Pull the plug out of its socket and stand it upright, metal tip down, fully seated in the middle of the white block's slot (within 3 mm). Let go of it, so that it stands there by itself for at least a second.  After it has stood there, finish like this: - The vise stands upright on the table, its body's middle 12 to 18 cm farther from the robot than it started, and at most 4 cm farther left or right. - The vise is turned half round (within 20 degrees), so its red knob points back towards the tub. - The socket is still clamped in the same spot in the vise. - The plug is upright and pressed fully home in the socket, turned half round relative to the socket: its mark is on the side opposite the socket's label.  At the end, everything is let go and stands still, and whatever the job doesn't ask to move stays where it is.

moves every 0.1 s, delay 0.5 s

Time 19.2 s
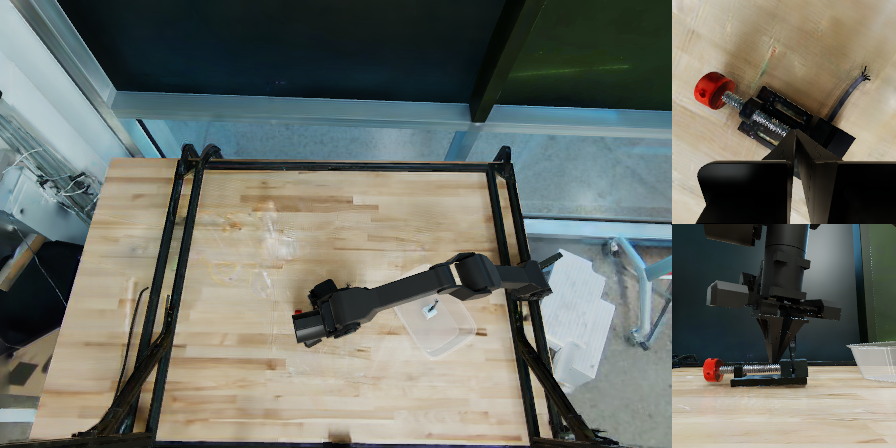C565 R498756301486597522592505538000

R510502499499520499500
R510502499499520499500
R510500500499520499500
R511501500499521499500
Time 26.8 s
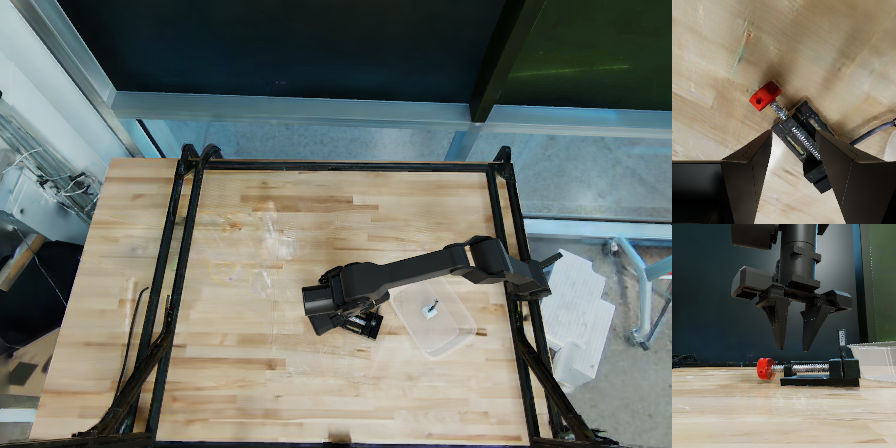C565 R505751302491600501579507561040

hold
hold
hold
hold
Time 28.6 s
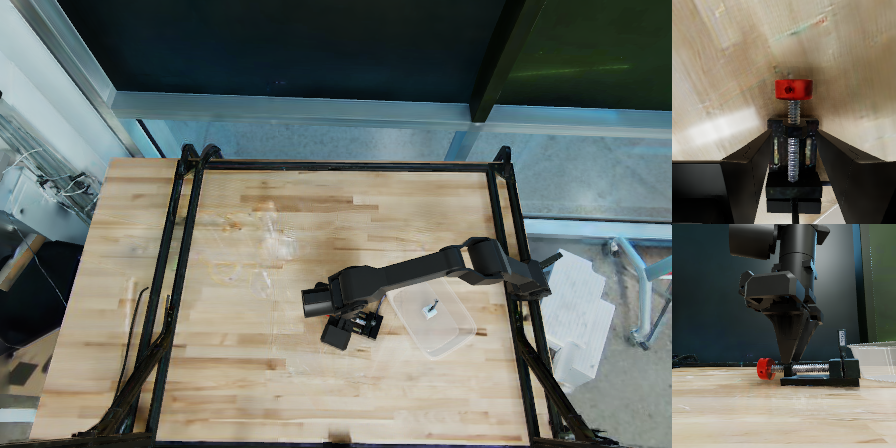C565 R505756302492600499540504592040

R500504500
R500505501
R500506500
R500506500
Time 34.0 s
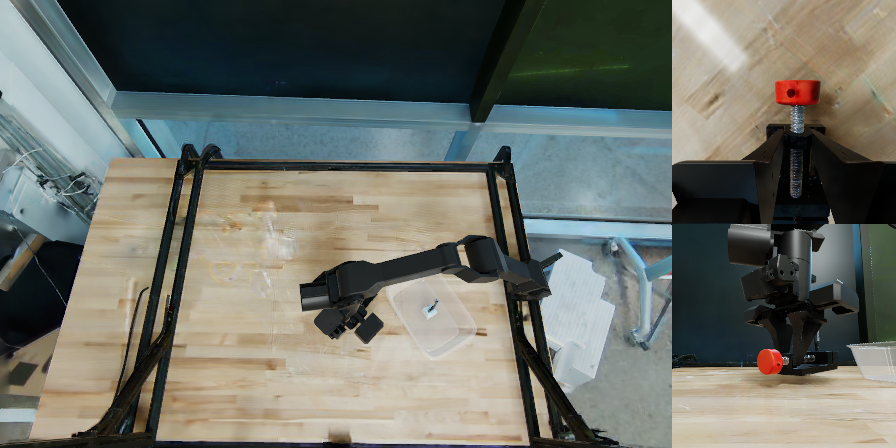C565 R506757303498600492426503567020

R499500500501480501490
R500500501501480501490
R499500501501480500490
R500500500501480500490
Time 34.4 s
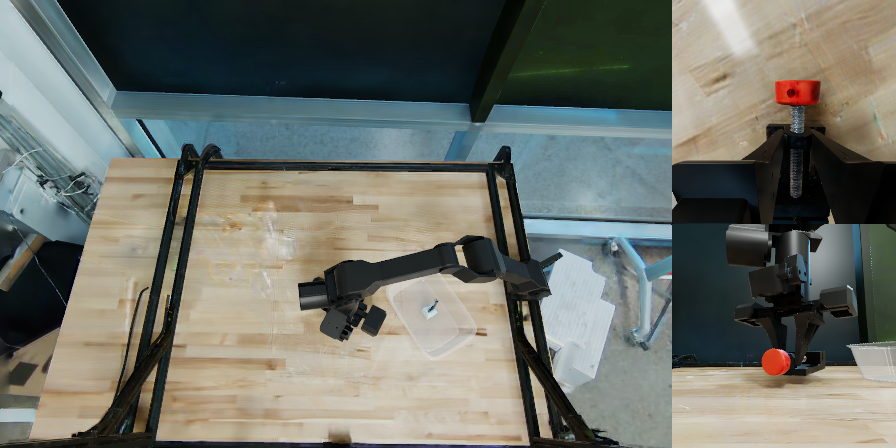C565 R506757303500600492410504544020

R500500500501480500490
R499499500500480501490
R499499500500480501490
R500500500501480500490
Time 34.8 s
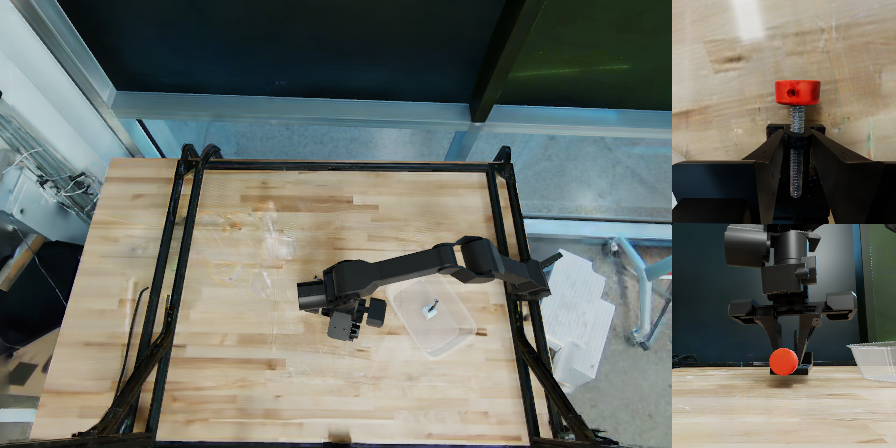C565 R506757304502600493402503518020

R499500500501480500490
R499499501501480501490
R500499501501480501490
R500500500501480500490
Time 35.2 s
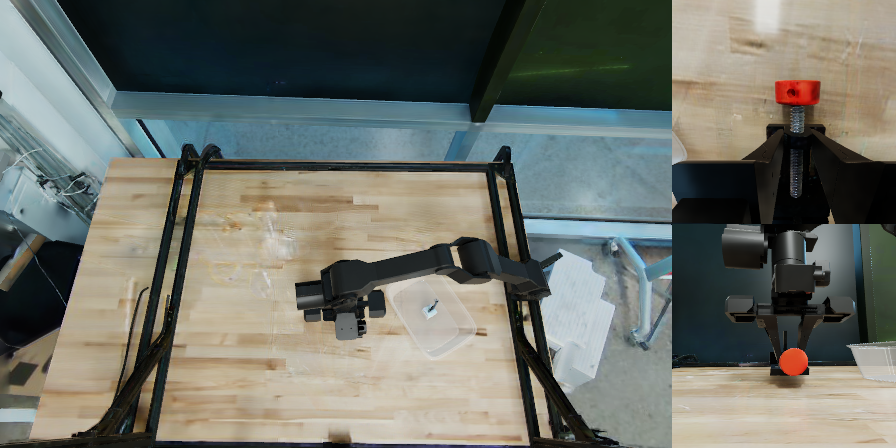C565 R506757304504600493401503490020

R499500500501480500490
R499500500501480501490
R500500501501480501490
R500500500501480500490
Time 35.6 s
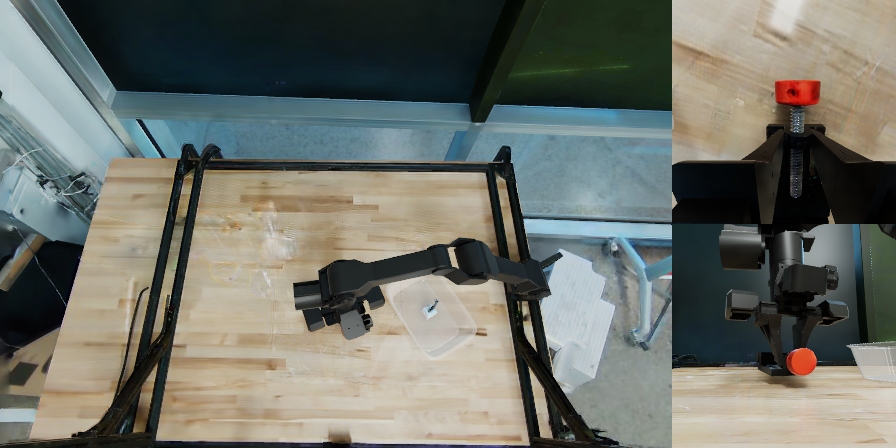C565 R506757304506600494407503463020

R500500501502480500490
R499499500501479501490
R499499500501480501490
R499499501501480501490
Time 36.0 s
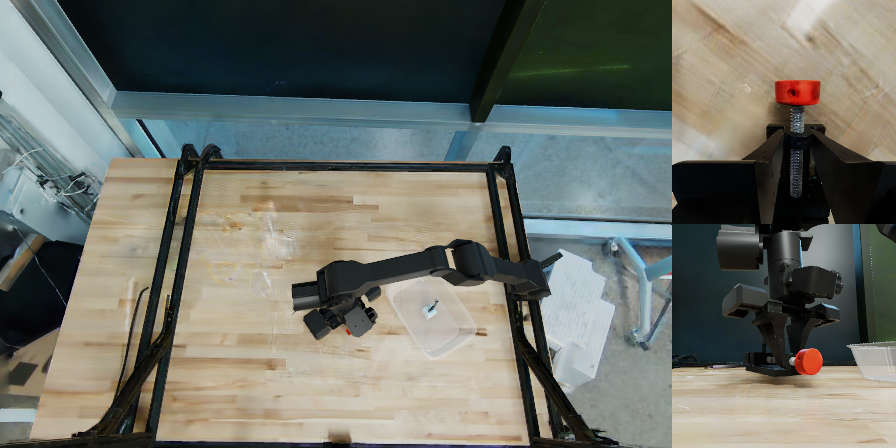C565 R505757304507600496421503439020

R499499501501480500490
R500500501501480500490
R500500501501480501490
R500503500501483500490
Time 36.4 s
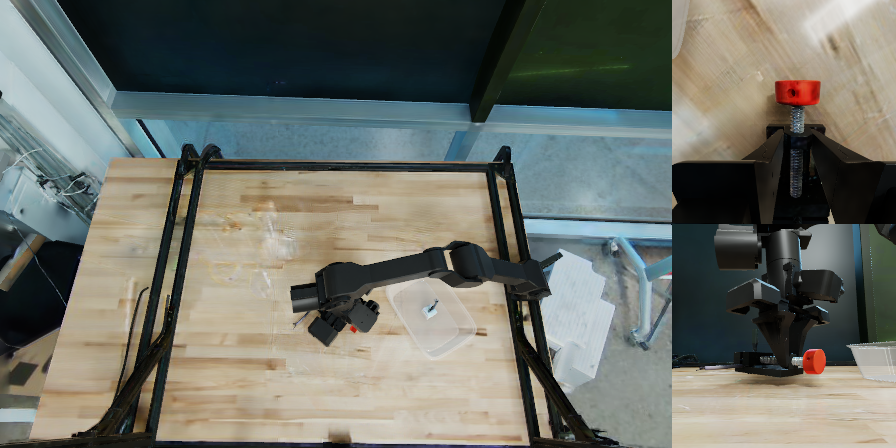C565 R505757304508600498442503419020

R499503500501486500490
R499502500500489501490
R499503501500494501490
R499505500
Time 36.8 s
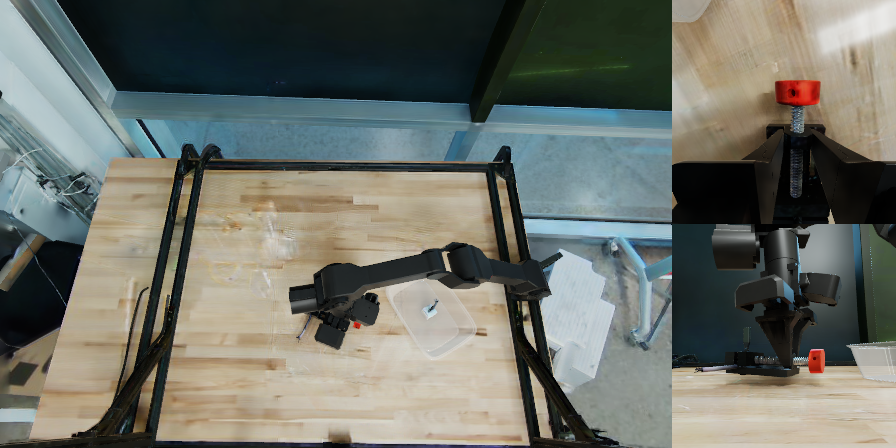C565 R504757305508600501466503406020

R499504500
R500504500
R500503500
hold
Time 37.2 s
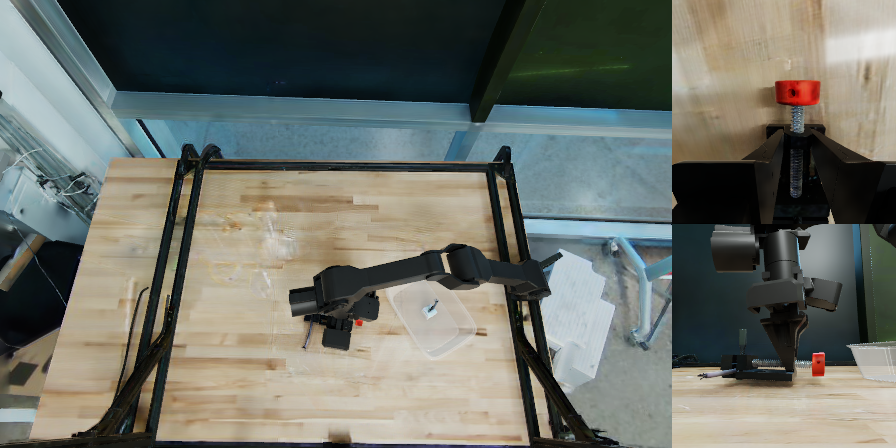C565 R504759305507600502482503402020

hold
hold
hold
hold
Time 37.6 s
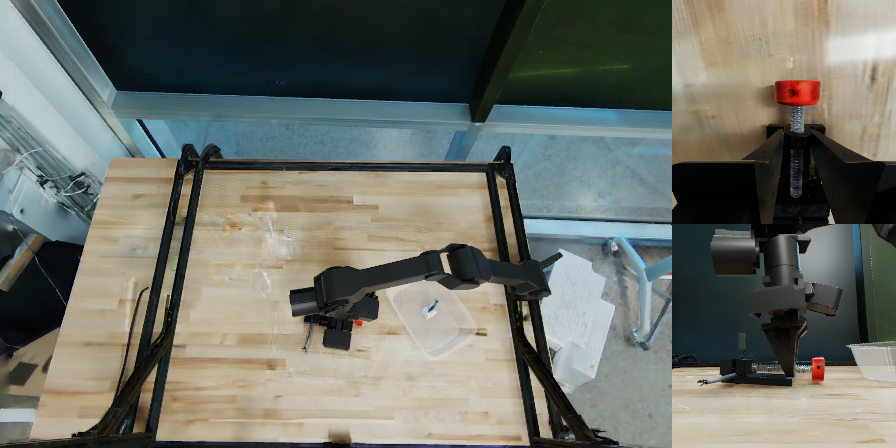C565 R504760305507600502482503402020

R500500500500500500521
R500500500500500500521
R500501500500500500520
hold
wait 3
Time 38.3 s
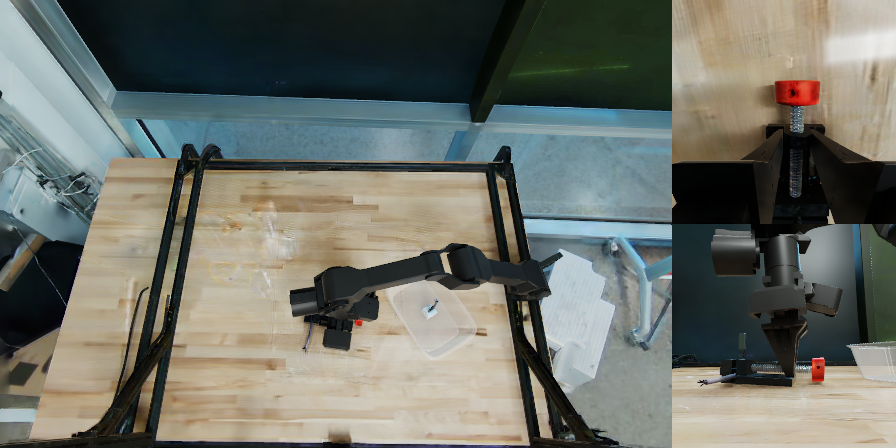C565 R504760305507600502482503402040

hold
R500494500500500501508
R500488501500500502508
R501486500501500502505
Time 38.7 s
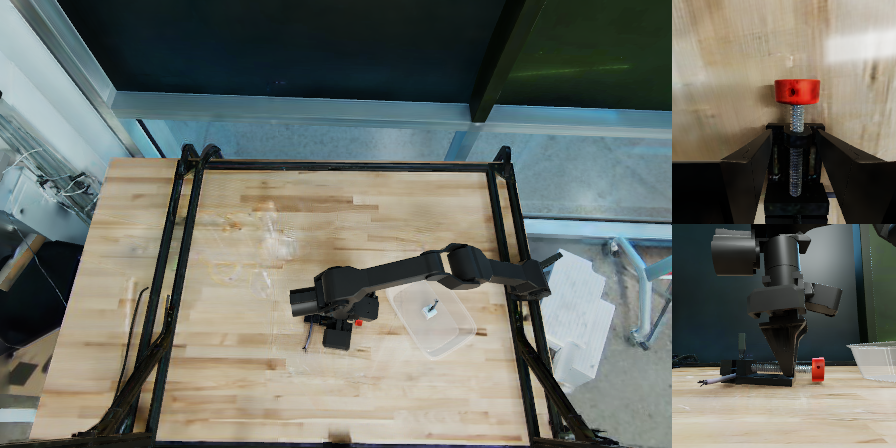C565 R504760305507600502482503402041

R500485500501500502500
R500485499500500503500
R500484499500500503500
R500485500500500503500
R500489500
R499495500499524501500
